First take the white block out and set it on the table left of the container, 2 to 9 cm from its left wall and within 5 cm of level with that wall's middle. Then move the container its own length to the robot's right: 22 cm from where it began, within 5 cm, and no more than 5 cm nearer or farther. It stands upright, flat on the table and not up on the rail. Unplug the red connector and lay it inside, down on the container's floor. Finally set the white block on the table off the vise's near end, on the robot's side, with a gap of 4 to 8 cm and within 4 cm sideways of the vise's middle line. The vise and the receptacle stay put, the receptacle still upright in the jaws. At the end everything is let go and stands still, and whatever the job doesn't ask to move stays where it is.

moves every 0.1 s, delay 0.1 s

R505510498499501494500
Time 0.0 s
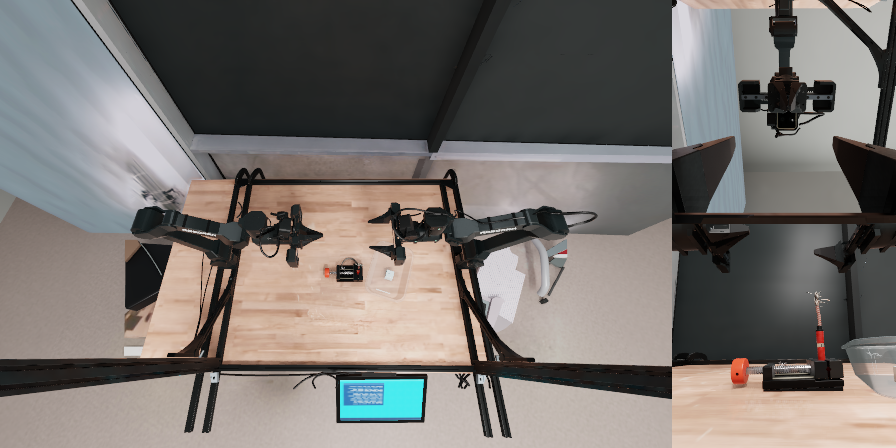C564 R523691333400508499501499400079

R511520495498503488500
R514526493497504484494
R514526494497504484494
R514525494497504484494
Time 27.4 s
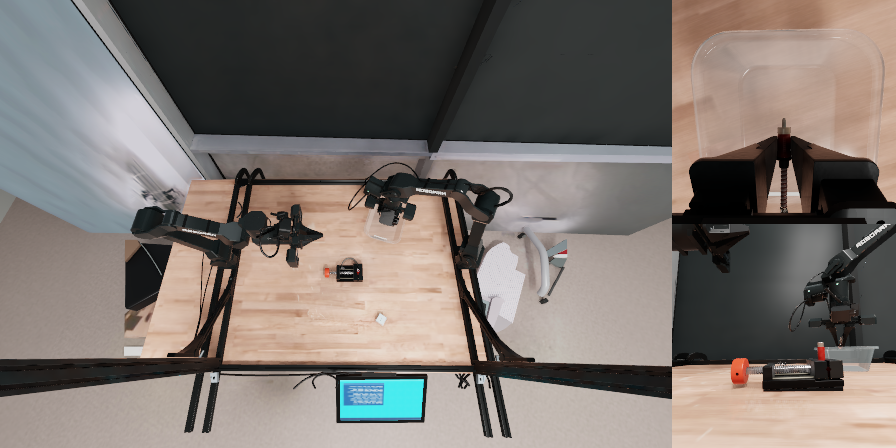C564 R550747381505598517595501468010

R502519503
R501511501501500499490
R501509500
R500508500
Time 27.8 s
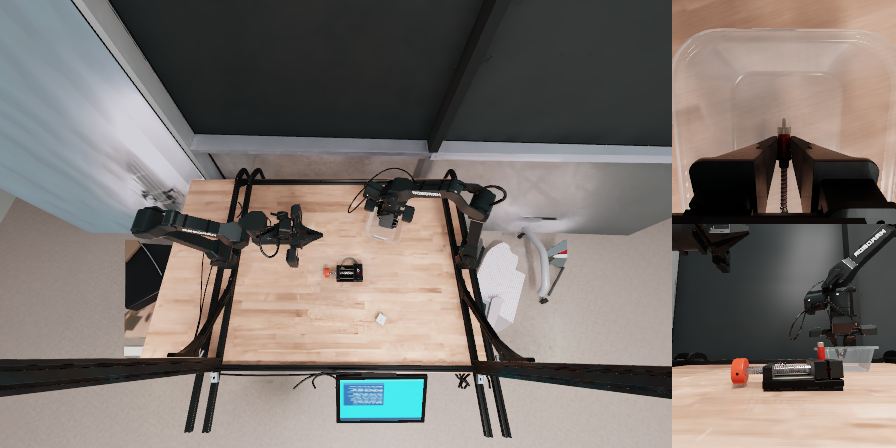C564 R551754382506598519595500469010

R500510500
R500508500
R501507500
R501507499
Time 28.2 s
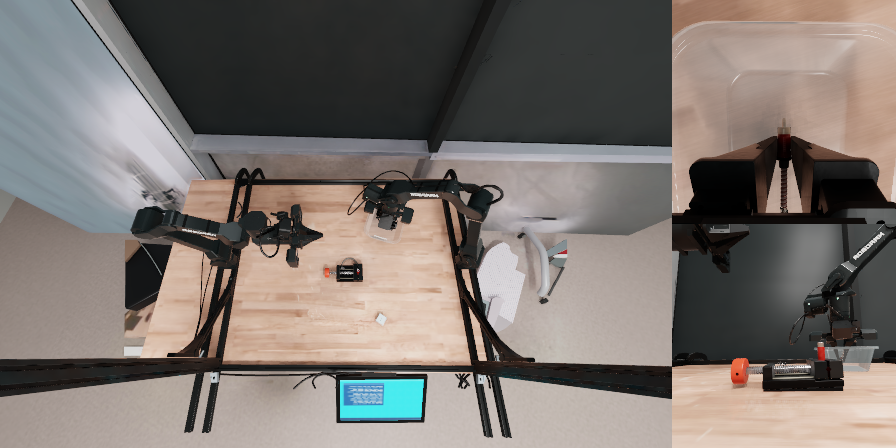C564 R551757382506598519595500470010

R500507499
R500505500
R501503500500500500518
R500502500500500500518
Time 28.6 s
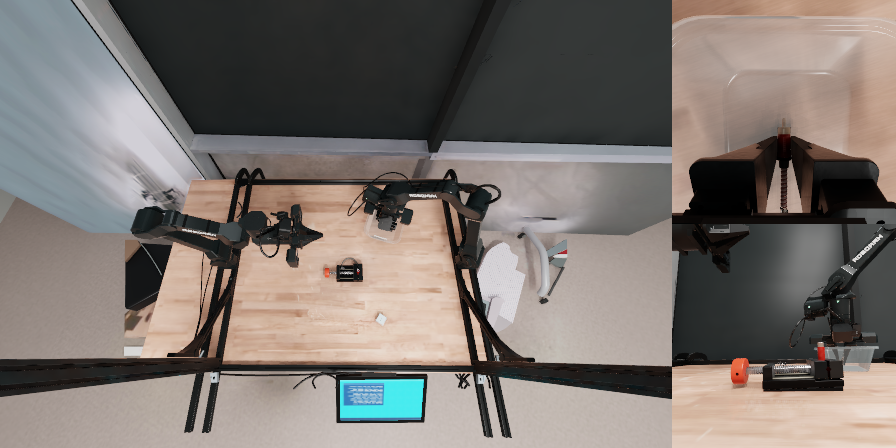C564 R551759382506598519595500470011

R501502500500500499515
hold
hold
hold
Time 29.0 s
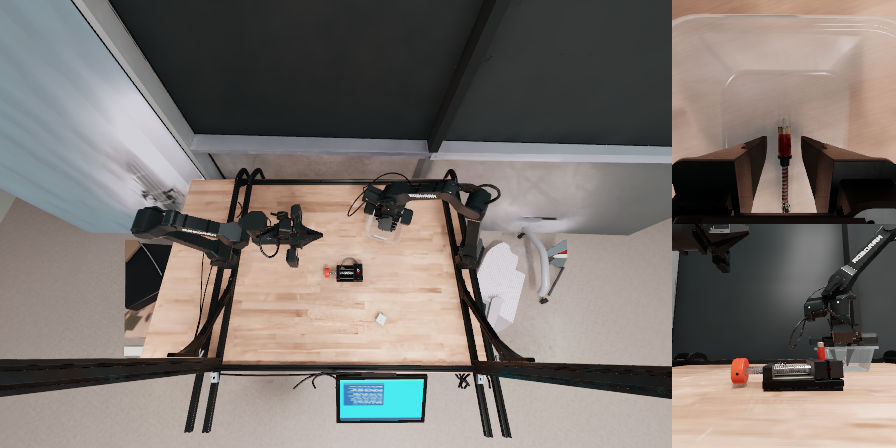C564 R551759382506598519595500470027

hold
R499486495
R499473491
R497465474
R496466461499500500500
R495471460
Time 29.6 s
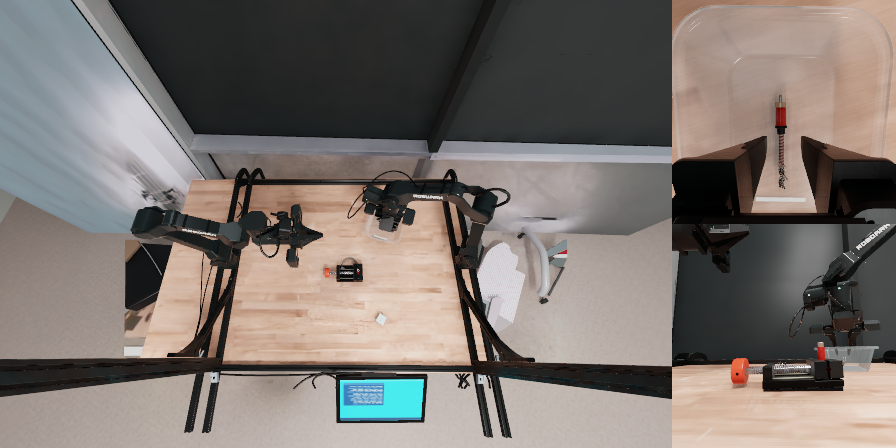C564 R550749376507598519595500470027

R497477467
R498484470499504502500
R498488471499507503500
R498493471498512504500
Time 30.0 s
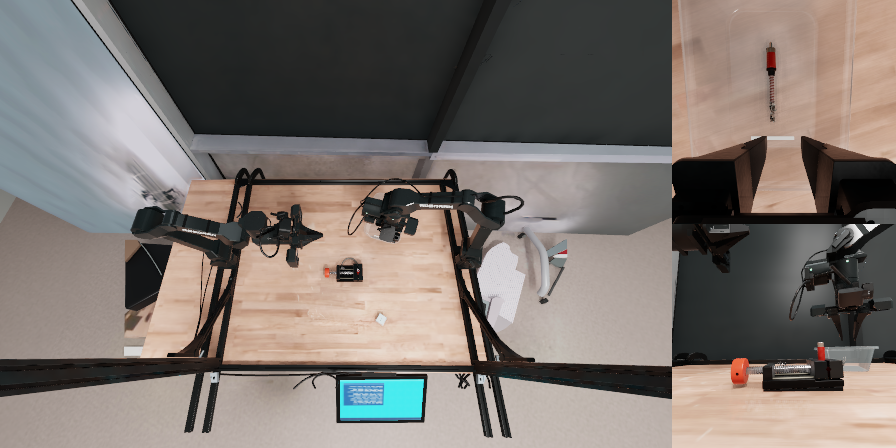C564 R549741362506598519594501467027

R499496470498515504500
R500499469497517504505
R501502469497519505505
R501503469497519505505
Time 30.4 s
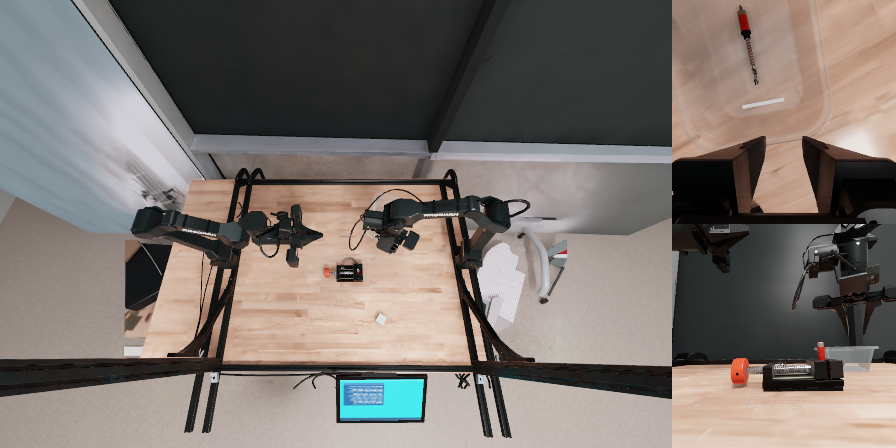C564 R548739350504599516585505448030

R501502469497519505500
R500502470497519505500
R500502470497519506500
R500502469497519506500
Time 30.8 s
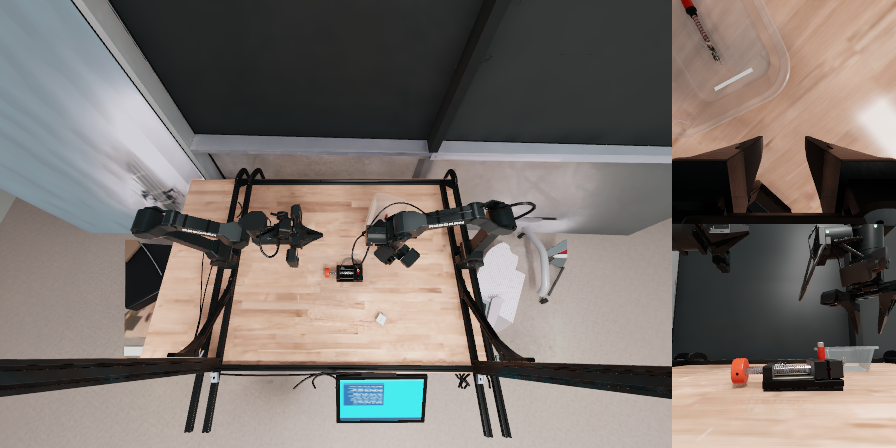C564 R548740339501599512568508427033

R500502469497519505500
R500502469497519505506
R500502470497519505506
R500502470497520505506
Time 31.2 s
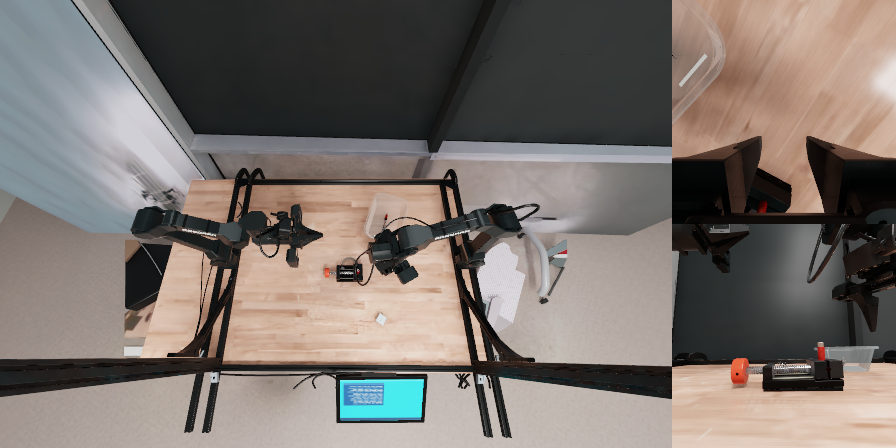C564 R548741327496599510546510412037

R501502469497519505500
R500502470498519505500
R500501469498519506500
R500502470497519506500
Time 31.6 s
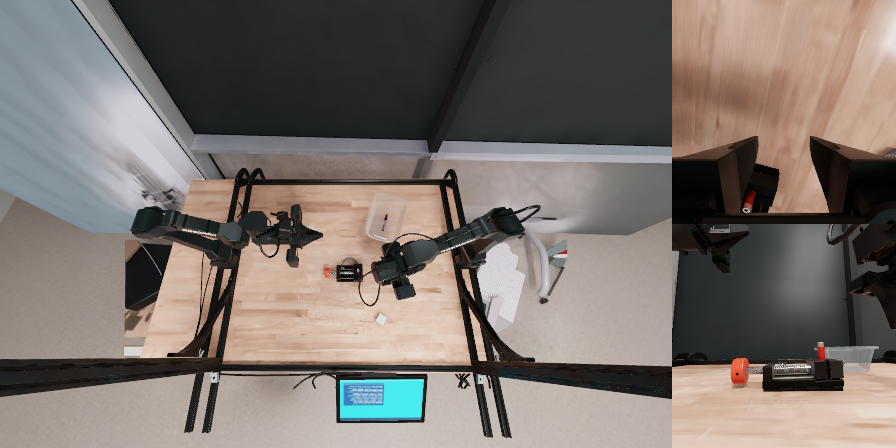C564 R548741315491599509520510403041

R500502470497519505500
R500502470497519505506
R499502470497520505506
R499502470497520506506
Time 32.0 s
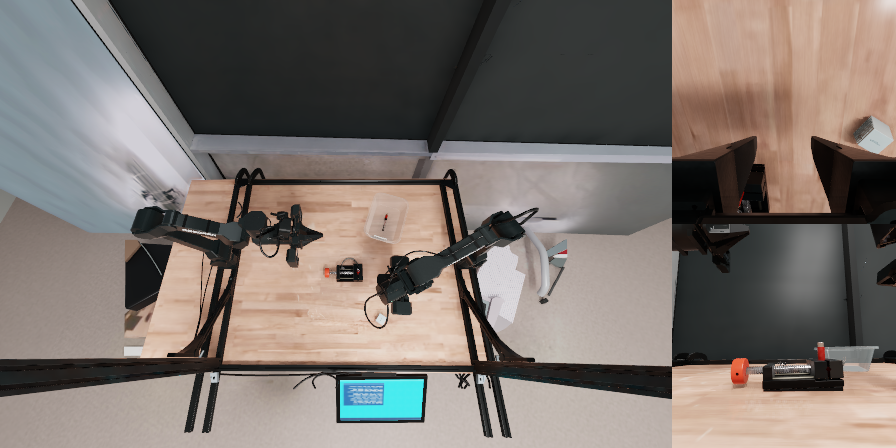C564 R548742303486599509493508401045

R500502470497519505500
R500501483499511503500
R499500485499510503500
R499501484499511503500
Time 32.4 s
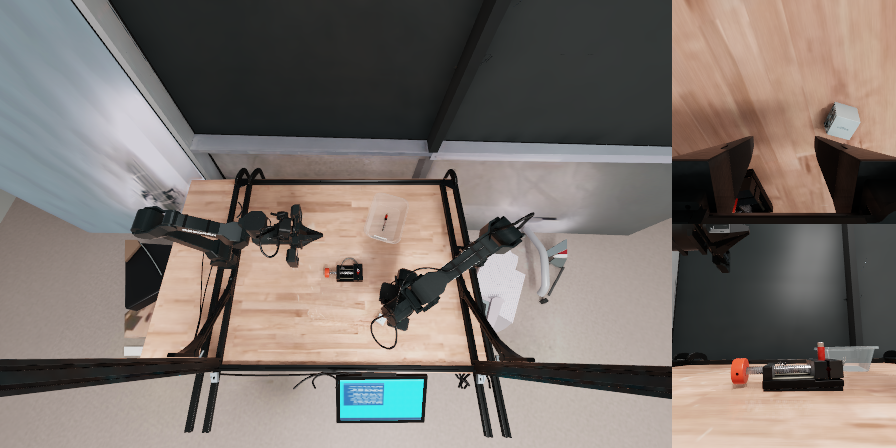C564 R548743293482598510471505404049

R500502482498512503500
R500501489499507502500
R500500491499505502500
R499500491499506502500
